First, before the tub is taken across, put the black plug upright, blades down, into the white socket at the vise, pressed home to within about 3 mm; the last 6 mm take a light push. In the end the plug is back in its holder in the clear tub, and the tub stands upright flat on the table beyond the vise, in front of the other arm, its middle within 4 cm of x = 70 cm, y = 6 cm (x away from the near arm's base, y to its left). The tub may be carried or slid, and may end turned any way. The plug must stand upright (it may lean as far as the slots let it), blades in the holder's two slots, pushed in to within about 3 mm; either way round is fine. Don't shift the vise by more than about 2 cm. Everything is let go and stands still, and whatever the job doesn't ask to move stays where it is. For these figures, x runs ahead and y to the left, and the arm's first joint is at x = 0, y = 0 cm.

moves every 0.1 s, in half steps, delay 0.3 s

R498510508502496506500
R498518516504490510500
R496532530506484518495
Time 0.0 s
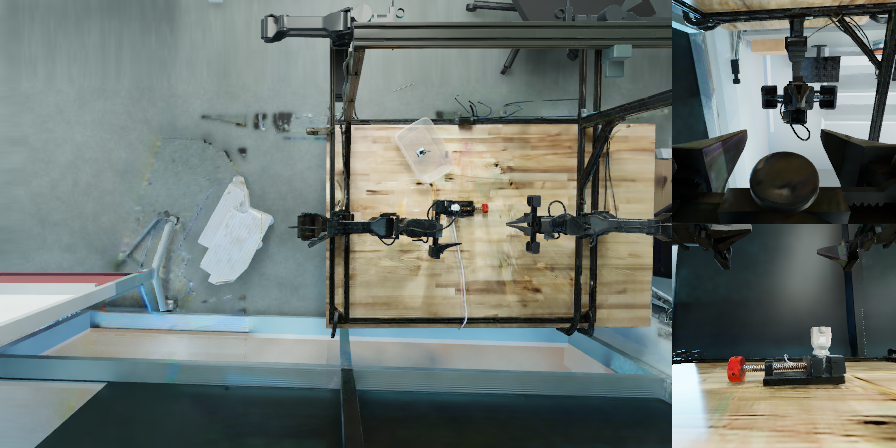C593 R599934223600507493507498600080

R494540538508480524495
R494546544510476528493
R494546544510476528495
R492548544510476528493
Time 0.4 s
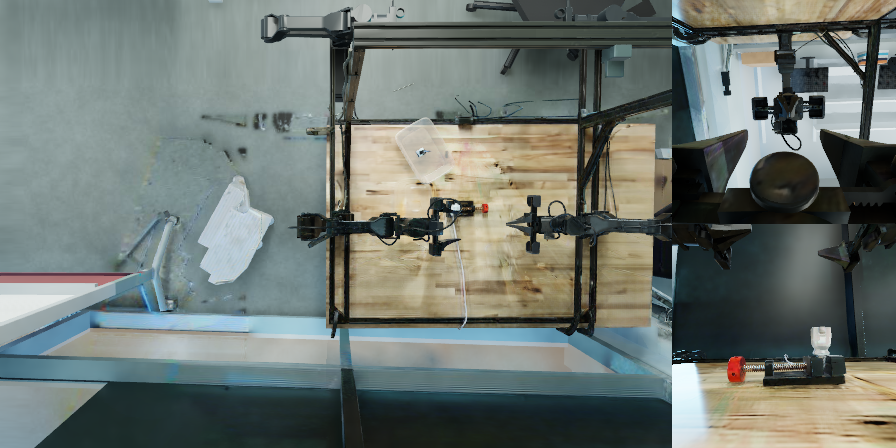C593 R598938227599516502499496600077

R492550544510476530495
R492548544510476530493
R492548544510476528495
R492546544510476528493
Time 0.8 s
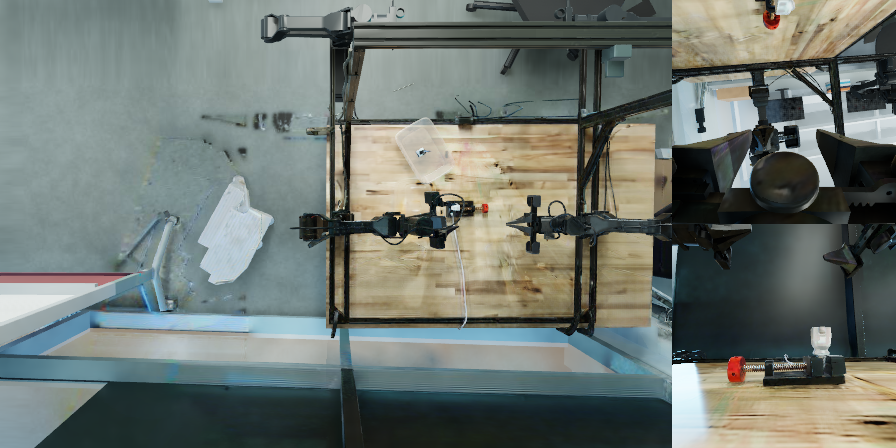C593 R596947236592534519484487598069

R492548544508474528500
R492546544508476528494
R491546546510476528500
R490546544510476528493
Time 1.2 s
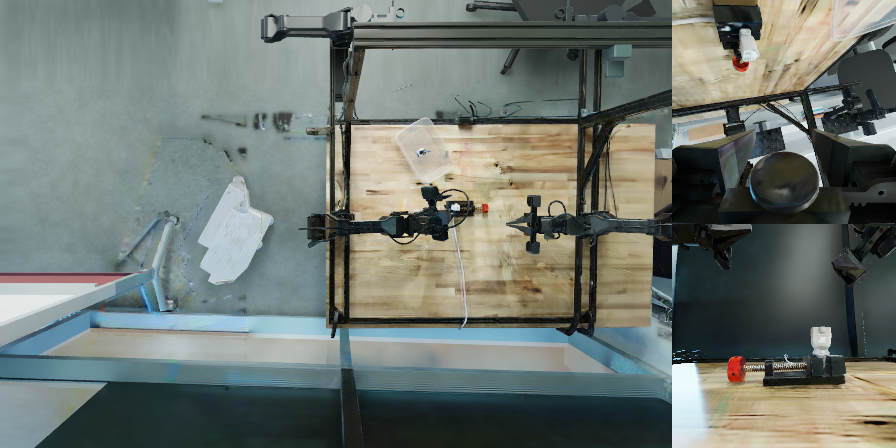C593 R595955244579549537472476593061

R490546542510476528495
R490548544508474528493
R492548542508474528495
R494546536506484520500
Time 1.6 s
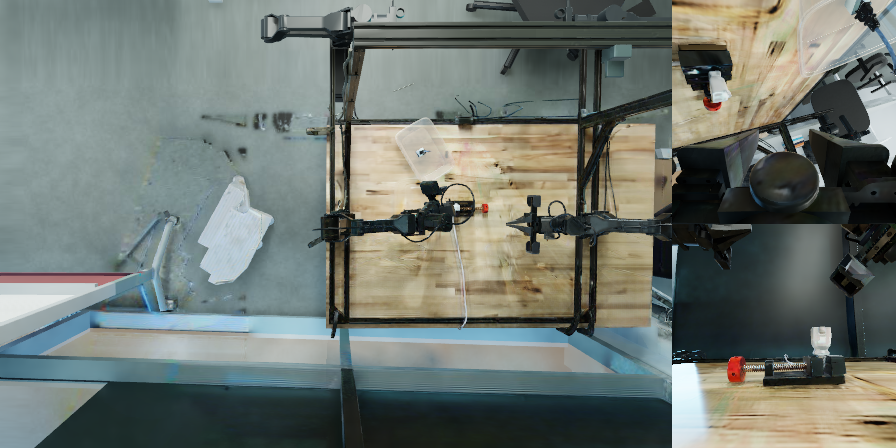C593 R593964252561560552462464585054

R496540528504494510500
R496534522
R498528516500498504500
R498518512
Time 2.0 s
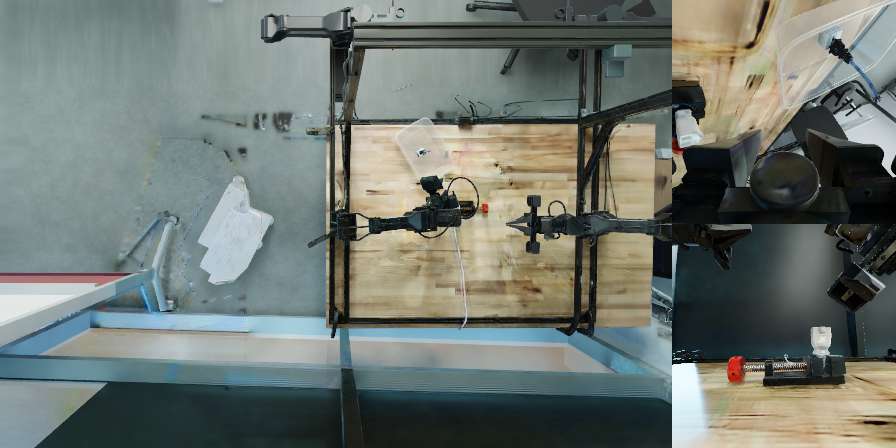C593 R592973260543565563457453577048

R498516508
R498516506
R500516506
R500514506
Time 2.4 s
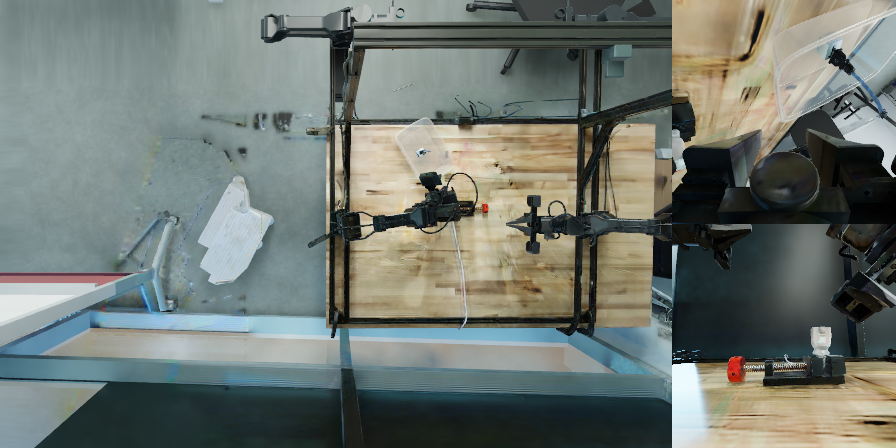C593 R592978263541566564457452577048

R500514504
R498512506
R498512506
R498508502
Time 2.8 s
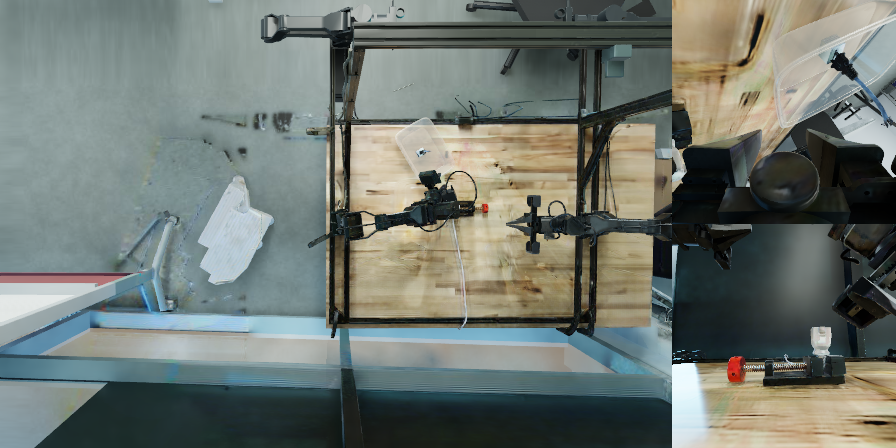C593 R592980264541566564457452577048

R500504500
hold
hold
hold
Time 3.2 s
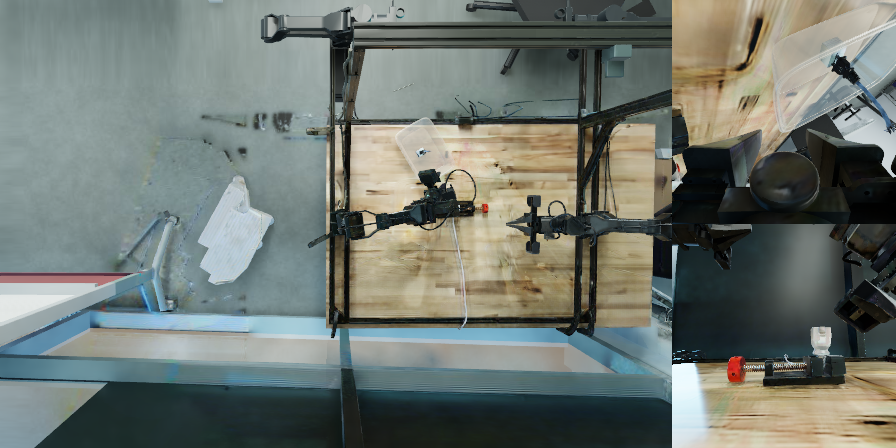C593 R592982265541566564457452577048

R496516504
R494528510
R496522508
R496516508500500500490
R494518508500500500490
R496520508500500500494
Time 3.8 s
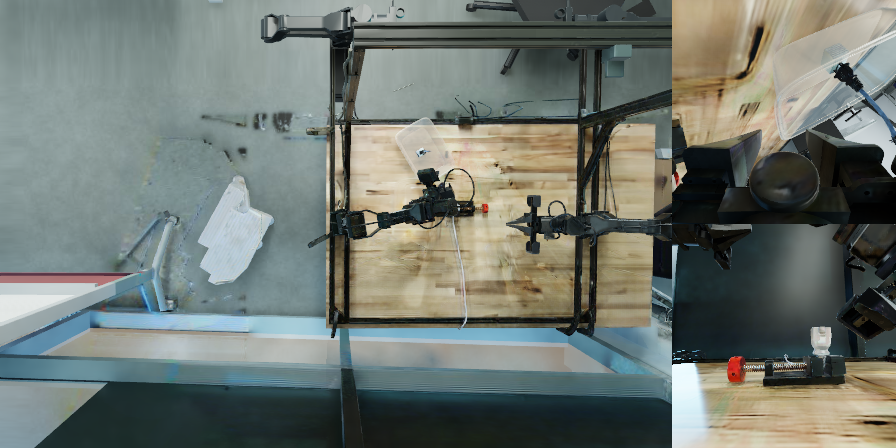C593 R591985267541566563457452577048

R496516506
R496514506500500500488
R496512504500500500488
R496512504500500500493
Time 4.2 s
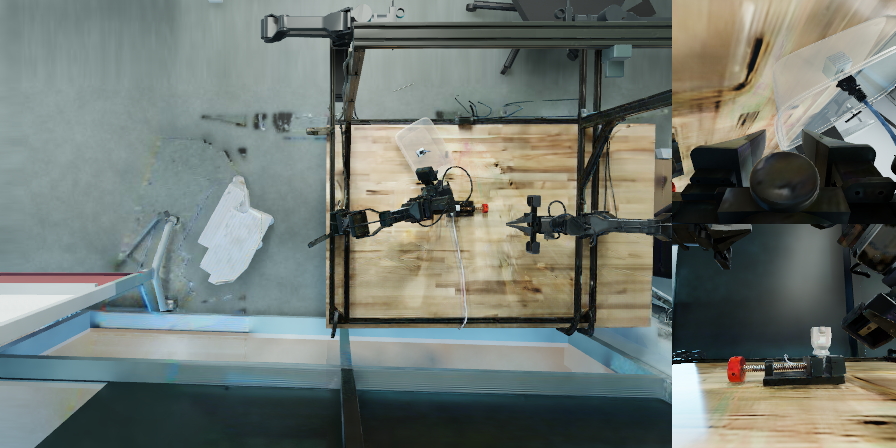C593 R590988268541566563457452577039

R498512506
R498512506
R498506502500500500473
R498504500500500502473
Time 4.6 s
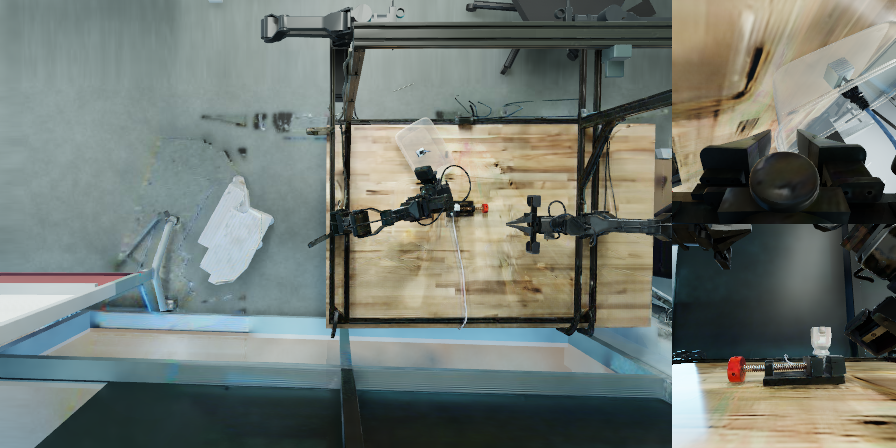C593 R589991269541566564457452577028

R500500500500500500486
hold
hold
hold
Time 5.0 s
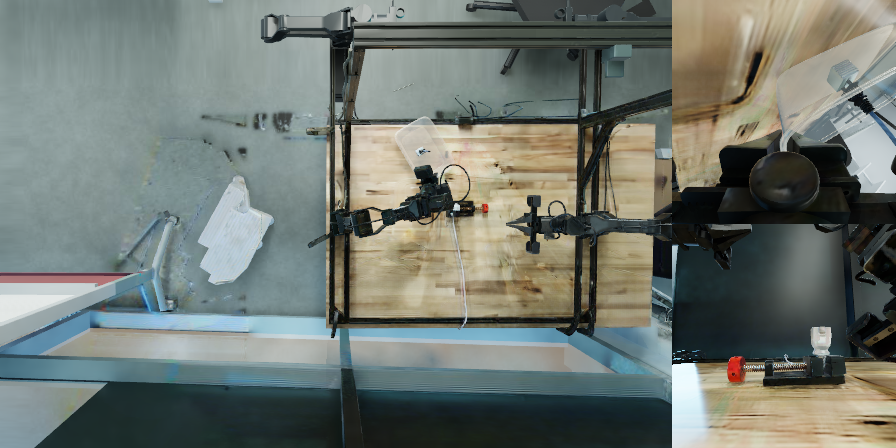C593 R589992269540566564457452577005

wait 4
R494490492
R490478484500504500497
R478482462500514502497
R471490446500522502497
R465498436500526502497
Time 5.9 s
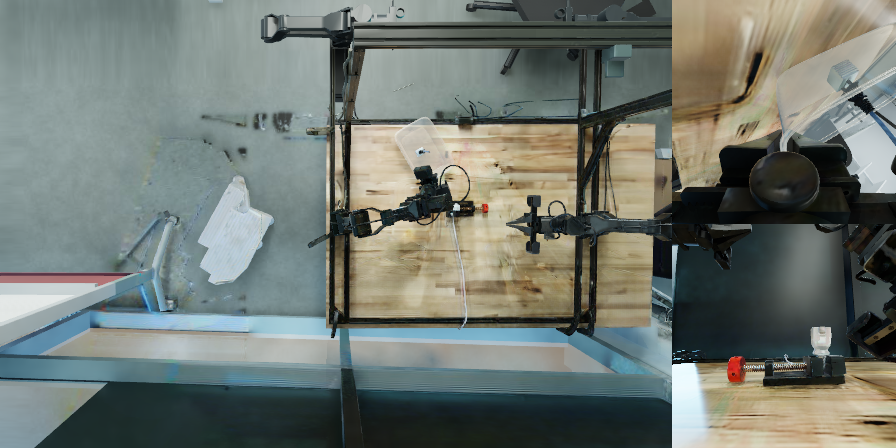C593 R589990268541566563458452577005

R465496436500526500497
R467498440500524498497
R473498436500522500497
R475498434500520500497
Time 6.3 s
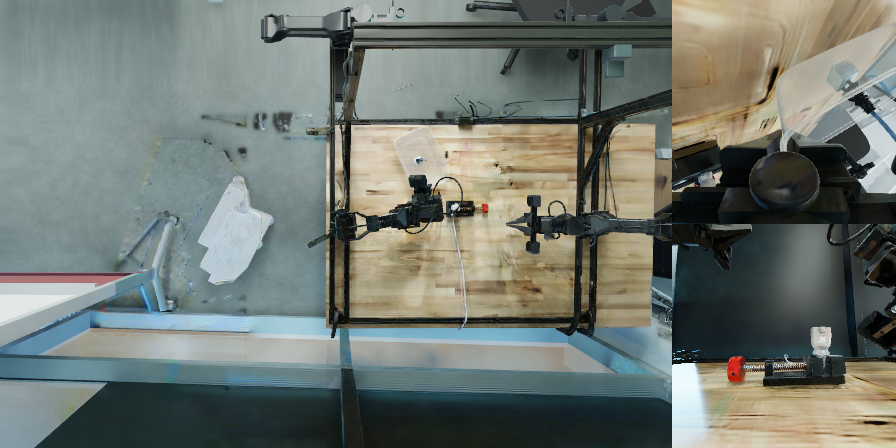C593 R582988258549566556470452582005

R477498432502522500497
R483500432500514500497
R489500430500508500497
R491500428500506498497
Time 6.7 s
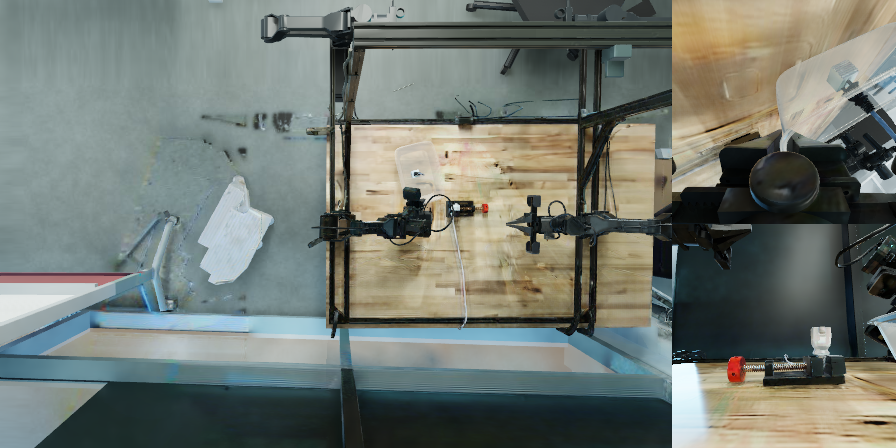C593 R576988245558566548483452586005

R494500456
R497500454500504500497
R497500440500506502497
R497500426498506500497
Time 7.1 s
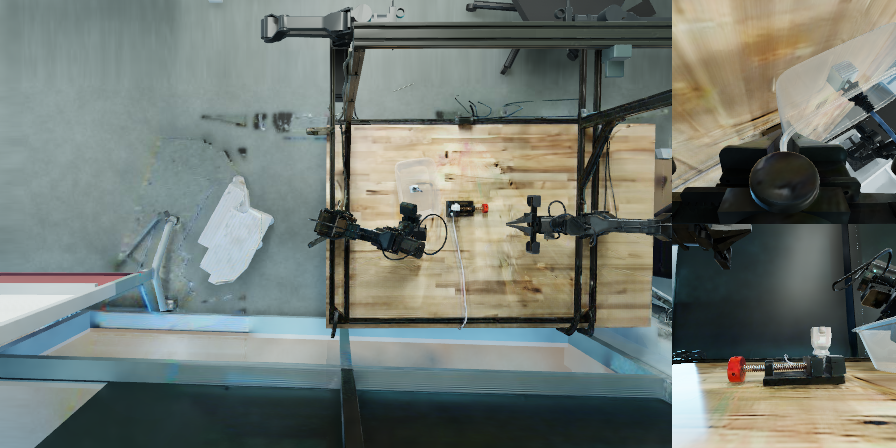C593 R574988231561566544489452587005

R498500458
R498500456500504500497
R499500440500506500500
R497500430500506498500
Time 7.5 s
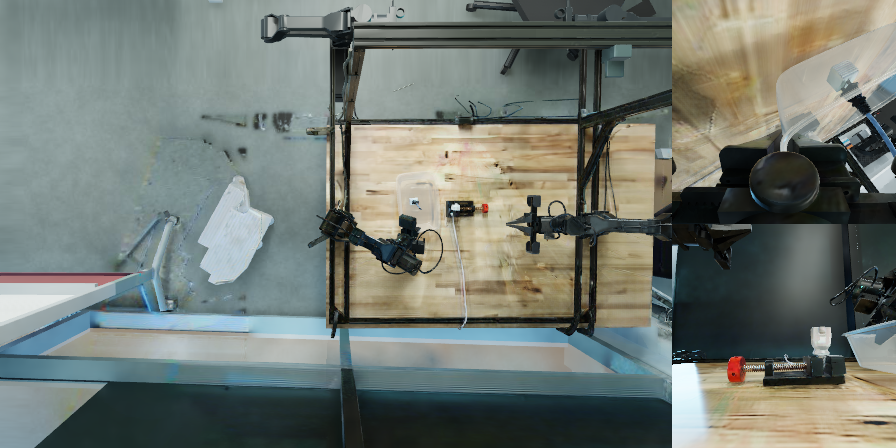C593 R573988220563566541493452588003

R499500442500504498500
R499500452500504500500
R498500460
R500500472500502500500
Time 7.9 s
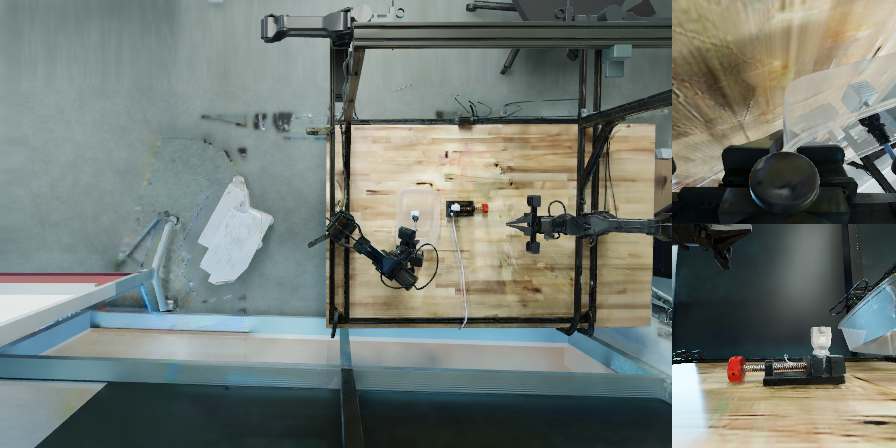C593 R572988208565566539496452588002

R500504480
R500508482
R500508484500502500500
R500506488
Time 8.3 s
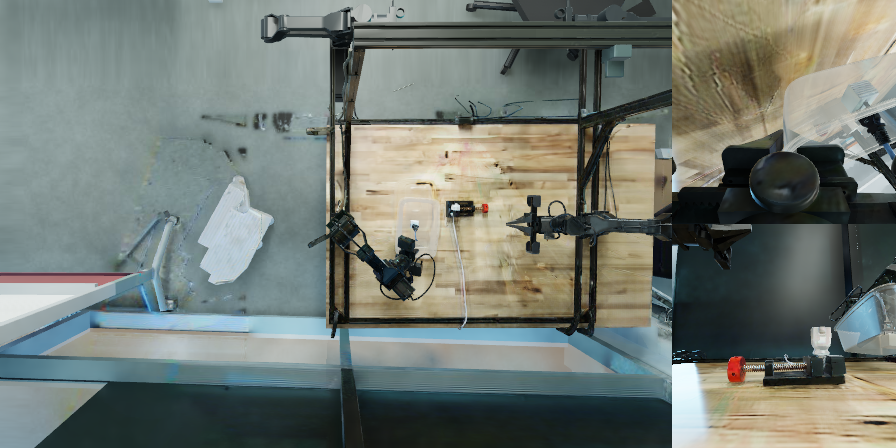C593 R572988201565566537498452588002

R500506490
R500508494
R502510496
R502510496
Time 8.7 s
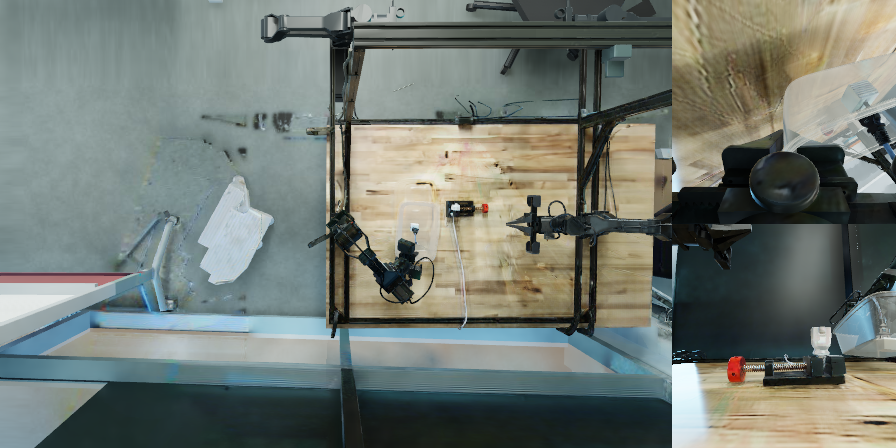C593 R572990198565566537499452588002

R500508496
R500504496
hold
hold
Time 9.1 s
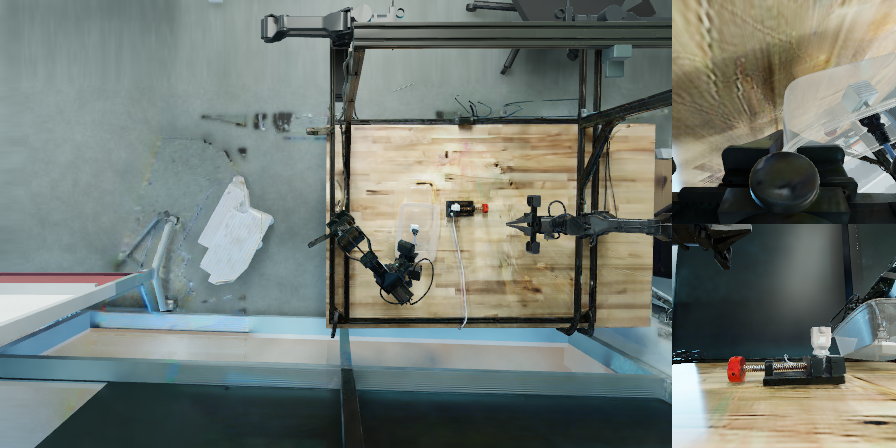C593 R572992197565566537499452588002

hold
R504502502494500502500
R506506504490498506500
R506512506486496510500
R508514506486496512500
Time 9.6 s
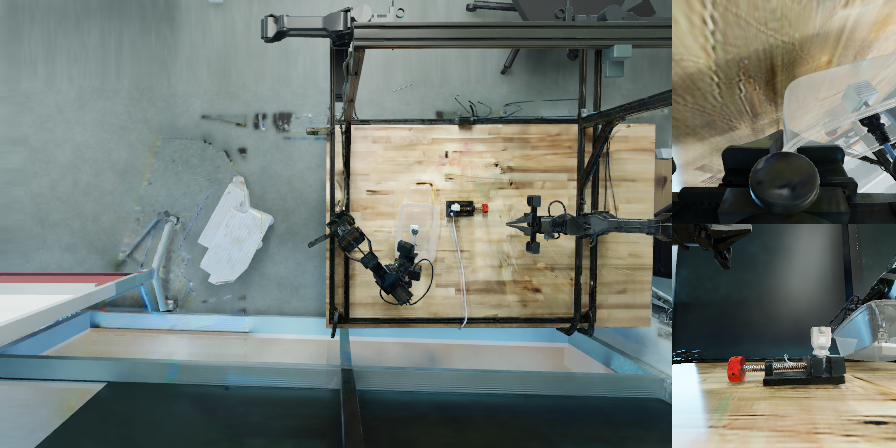C593 R572992197565566537499453588002

R506508504490496508500
R504506502492498506500
R504508502490498506500
R504508502492498506500
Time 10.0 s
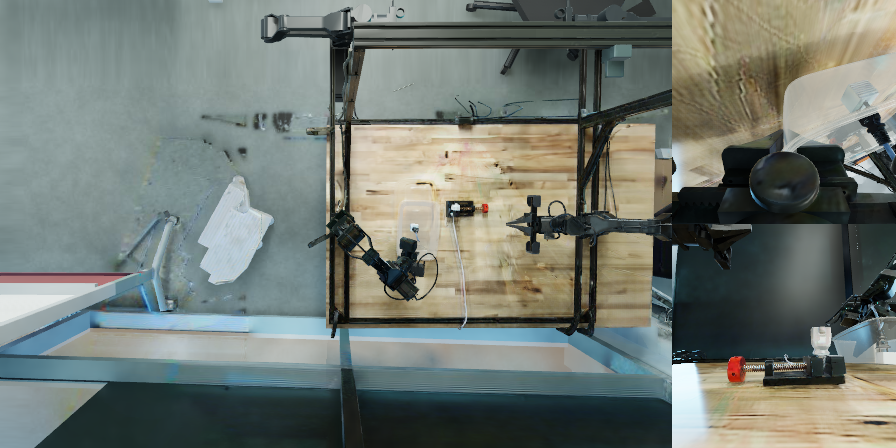C593 R573994198560573532499460592002

R502510502
R500510500
R500512502
R500510500498500502500
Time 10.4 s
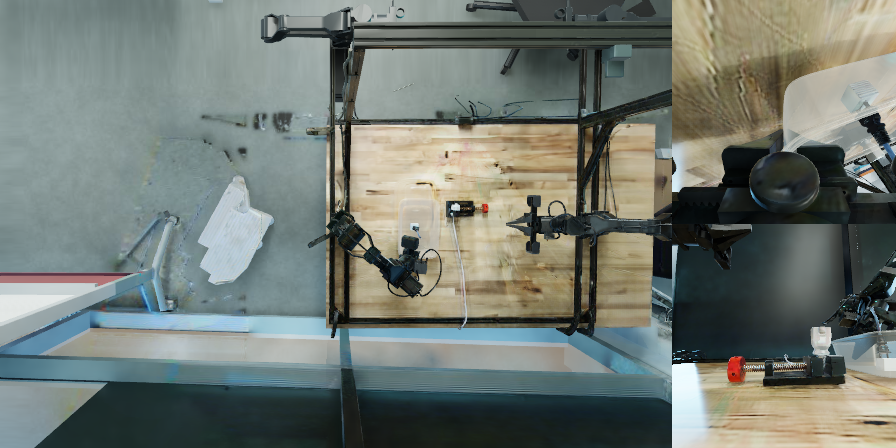C593 R574995199557577529499465594002

R500506502
hold
hold
hold
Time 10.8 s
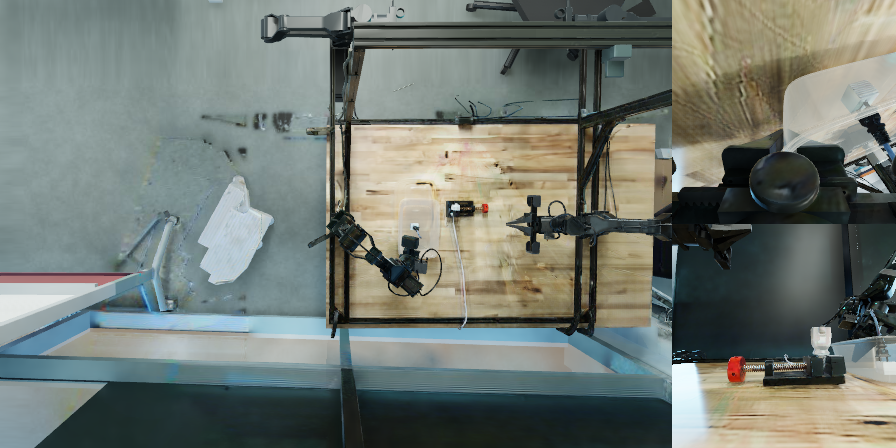C593 R574997199557577529499465594002

hold
R498502500500500500534
R498502500500500500534
R500500500500498500525
R500500500502500500506
hold
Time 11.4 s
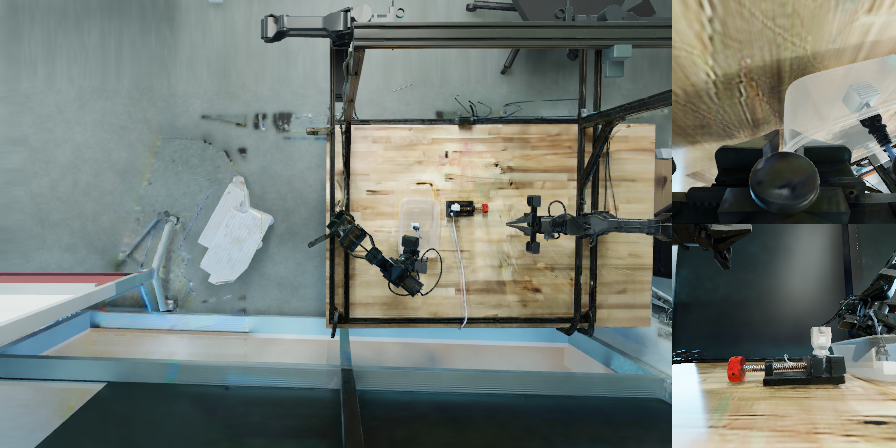C593 R574997199557577528499466594019

hold
hold
R488486494
R476468490
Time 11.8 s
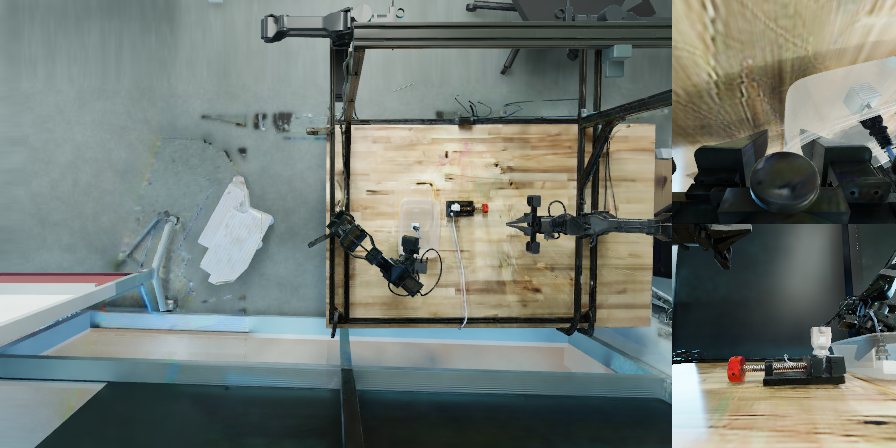C593 R574997199556577529499466594034

R464446480500500500505
R456432476500500500505
R462430494492504496508
R468436520486510494506
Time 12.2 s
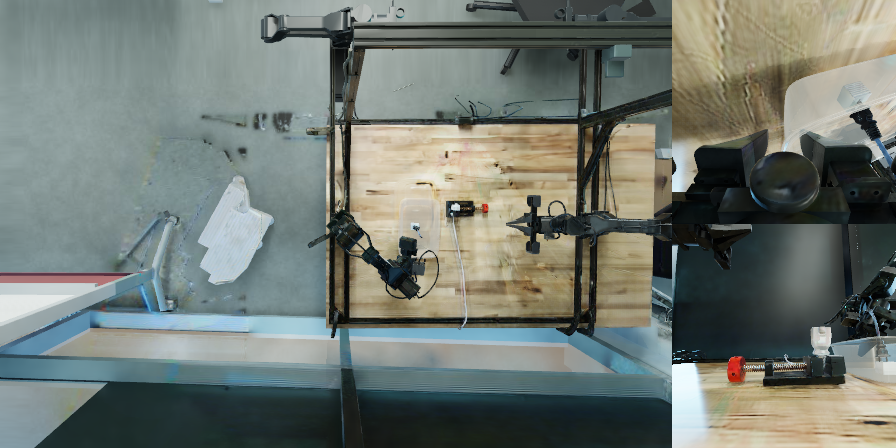C593 R571993198556578529500465594035

R479452546482516492510
R487464558480518490507
R493478548482514492500
R497486548480516492500
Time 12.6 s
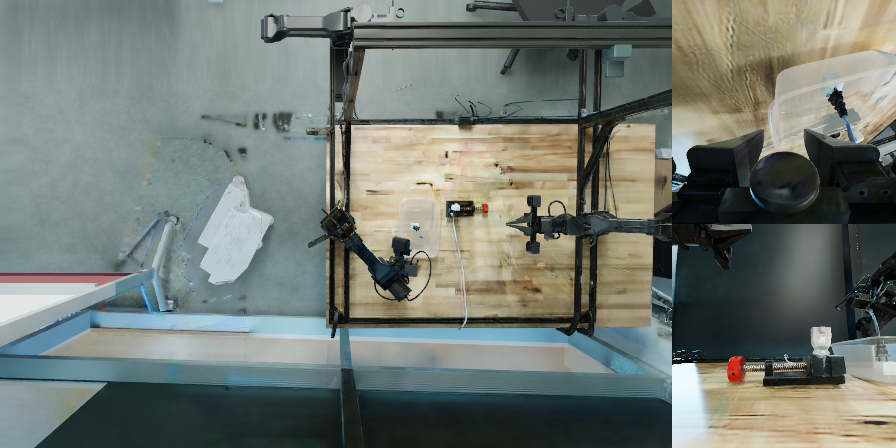C593 R564980199559578522502471596045

R499492554478516490500
R500496544484514492500
R500502532488512494500
R504504530488510494500
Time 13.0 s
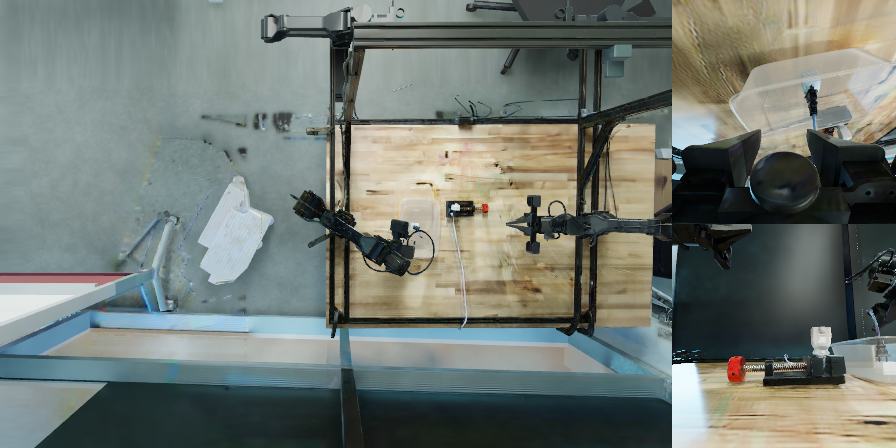C593 R562977211564576505511484598050

R504506528490512494500
R502502522490510494500
R502502516492506496500
R502500508
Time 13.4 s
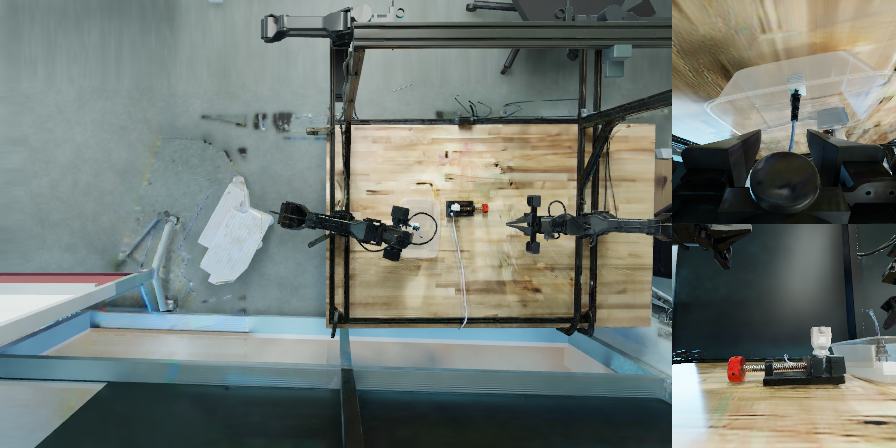C593 R562978219567574493518493598050

R502500508498504498500
R502500510498504498500
R502502510496504498500
R502502510496504498500
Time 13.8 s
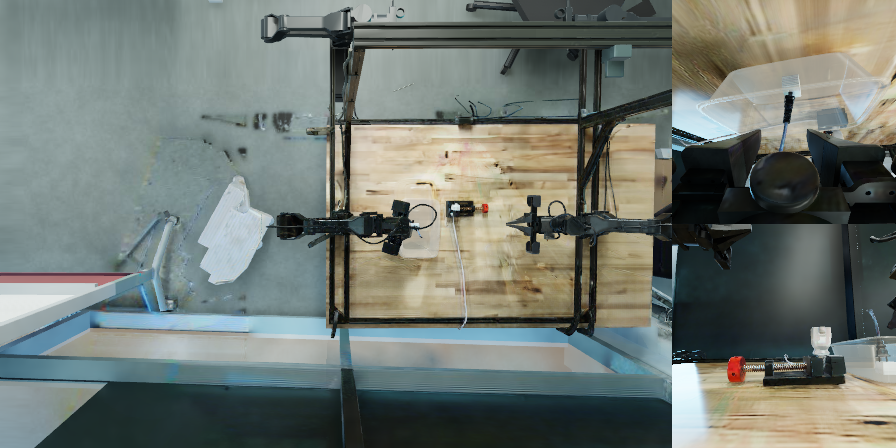C593 R562978222568572487521497598050

R504500510496504496500
R502500508
hold
hold
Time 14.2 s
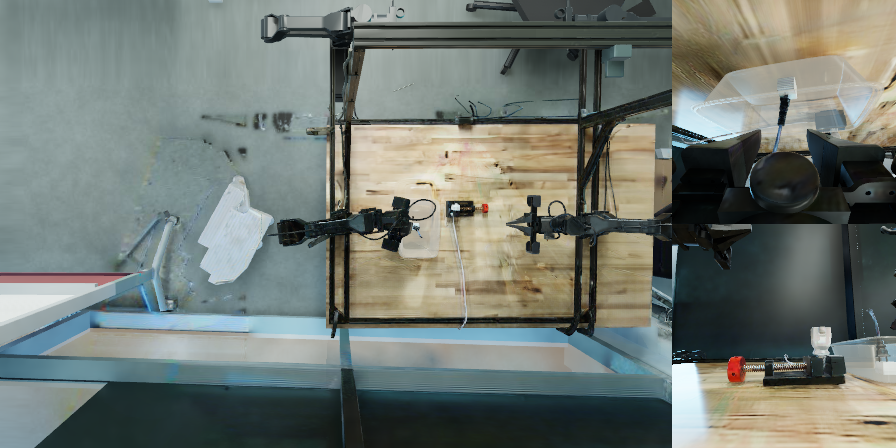C593 R562979224568571483524500597050

hold
hold
R516512496
R530526492
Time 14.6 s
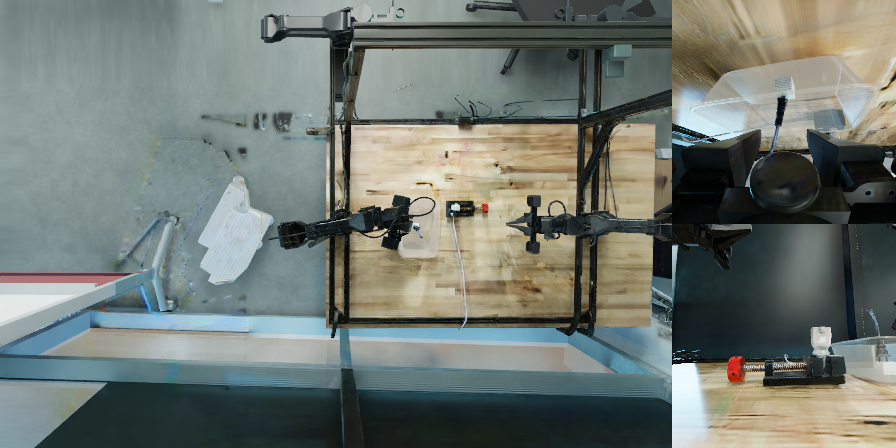C593 R562979225569570482524501597050

R534532490500502498500
R526530492
R520524494
R518518494
R514514498
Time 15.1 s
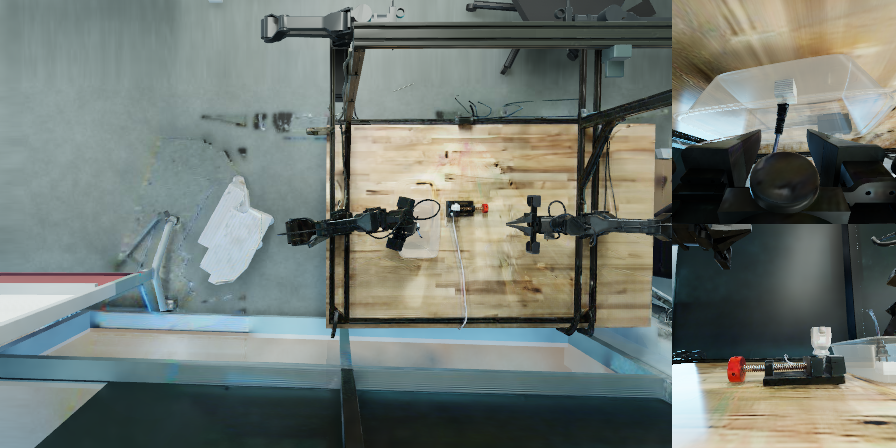C593 R568984223569570482525500597050

R508512498500502500487
R506512498500502500487
R506510498500500500492
R506510498
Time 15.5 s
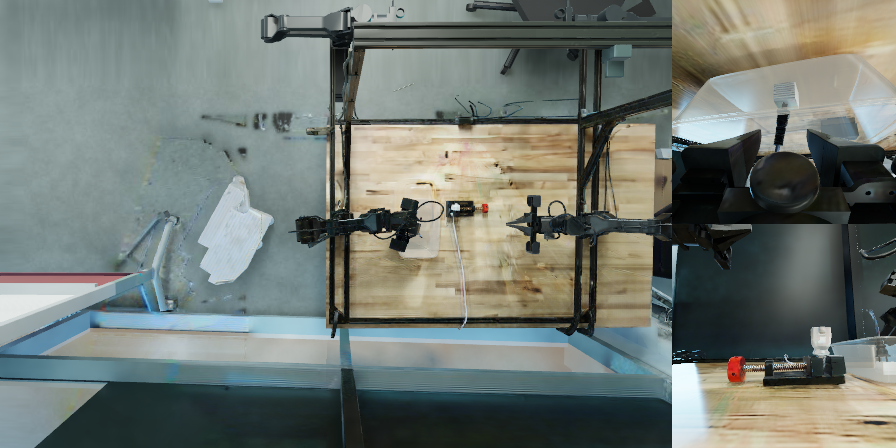C593 R571988223569570482526500597048

R506510500
R506510498
R504506500500500500463
R502502500500500500463
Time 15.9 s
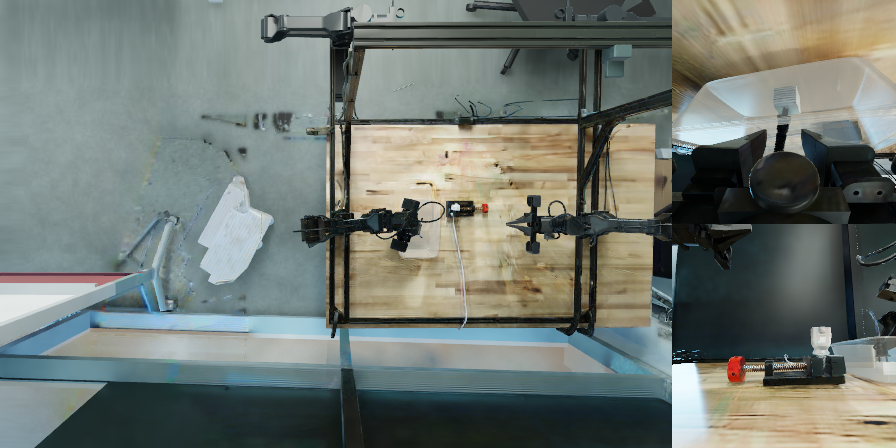C593 R572990222569570481526500596038

R500500500500500500477
R500500500500500500489
R500500500500500500489
R500500500500500500489
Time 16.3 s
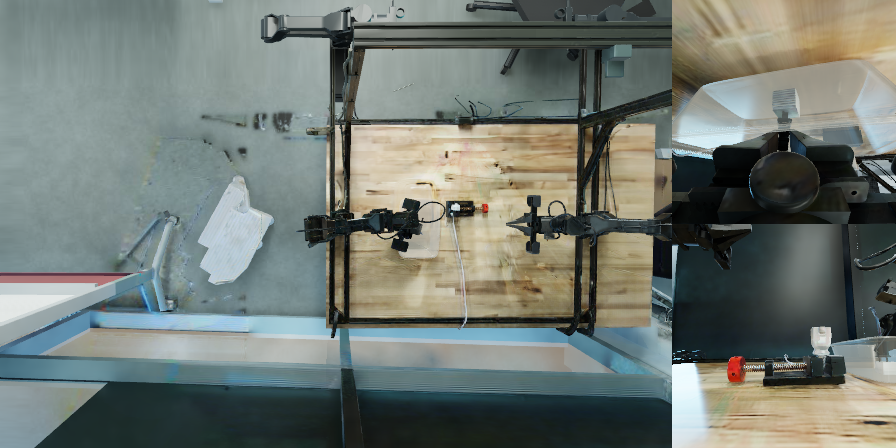C593 R573991222569570481526500597013

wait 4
R500486500
R500472500
R504458502500498500490
R506452504500496500490
R522432514500490498490
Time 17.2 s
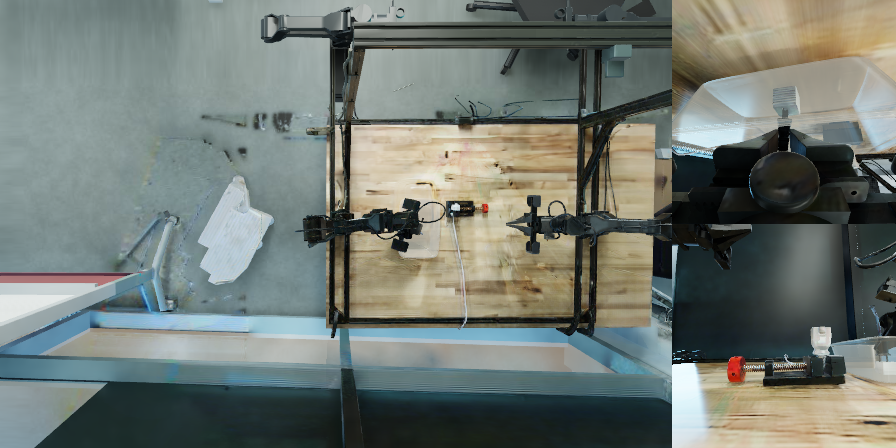C593 R573990222569570481526500597012

R536420520498486498490
R552442531498484498490
R560474535498484498490
R562490537500484498490
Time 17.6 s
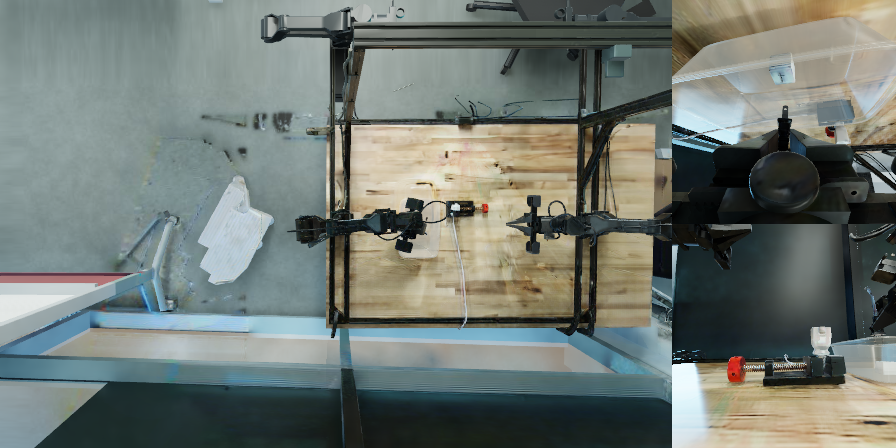C593 R576978223570570484522500598012

R564492539500484498490
R564494539498486498490
R562494537498488498490
R538496520500492498490
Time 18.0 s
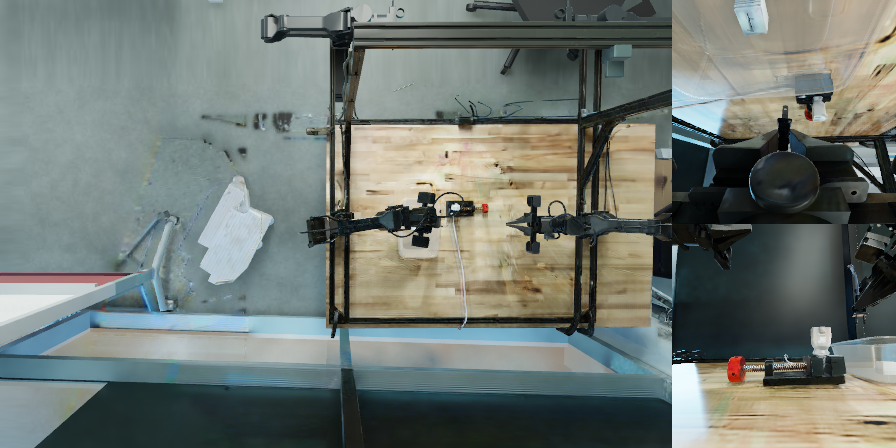C593 R587972230572569491511501599012

R530498518500492498490
R532500520500492500490
R534498520500492500490
R528498514
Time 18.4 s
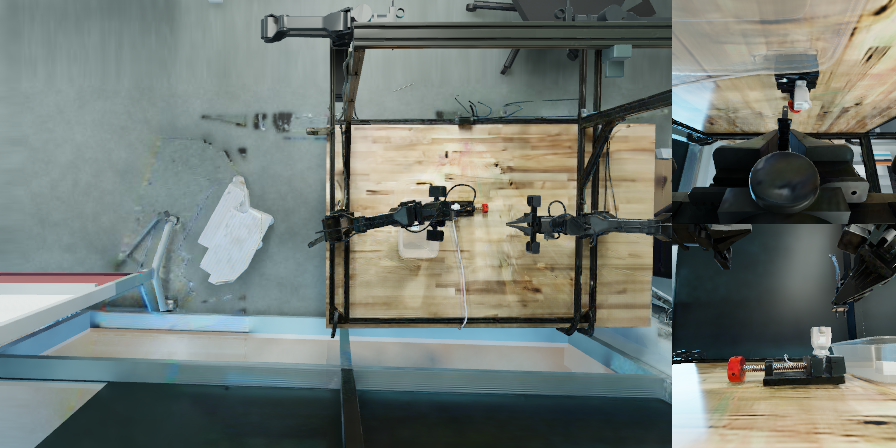C593 R597972236574568496504501600012

R522498512498496498490
R514500508
R508504506
R506508504
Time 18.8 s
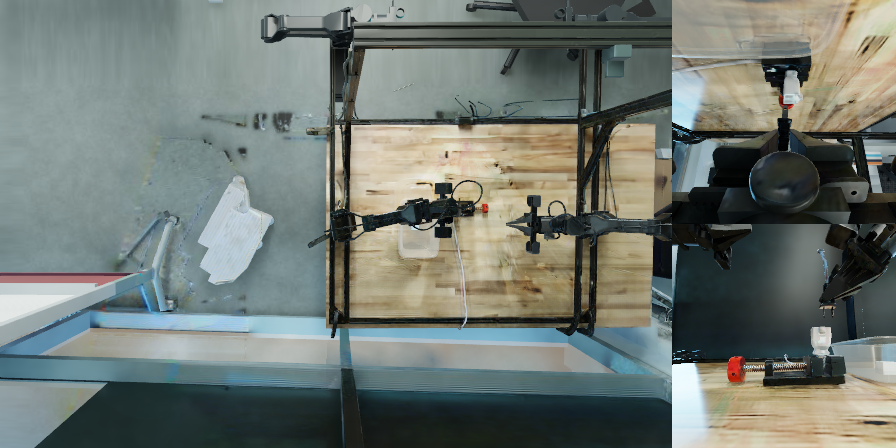C593 R603972239574567500499501600012

R508510504
R508510504
R508508504500498500490
R508508504
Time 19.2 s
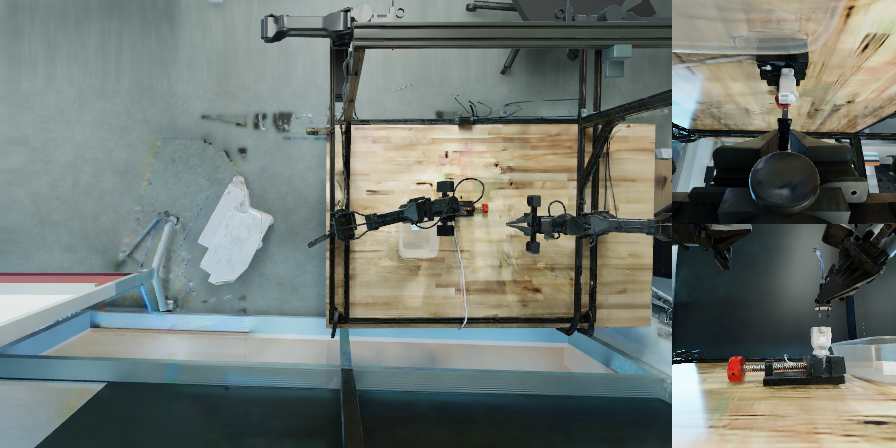C593 R605973240574567500498502600012

R504504502
hold
hold
hold
